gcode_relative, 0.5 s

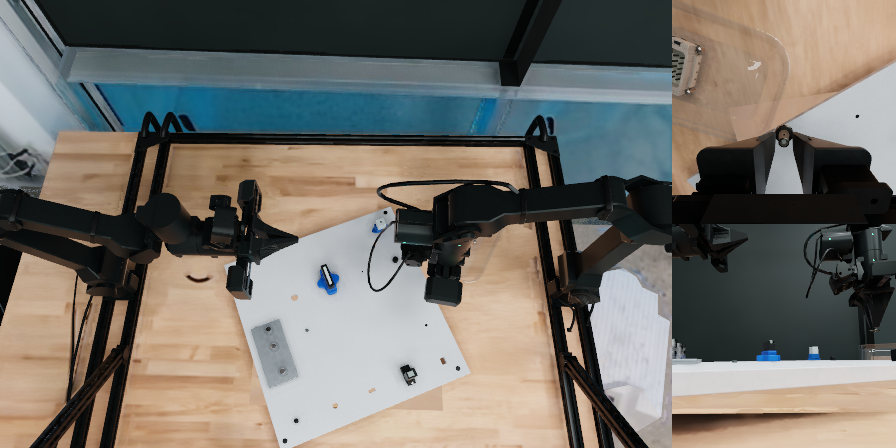R 270 -16 107, -1 0 -100, 16 99 0, 15. Camera 456 314 1014, 2 -42 -91, -100 -3 -1

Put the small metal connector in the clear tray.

G91 G1 X-54.8 Y-27.4 Z-20.4 A0.0 B0.0 C-9.4 S0.0
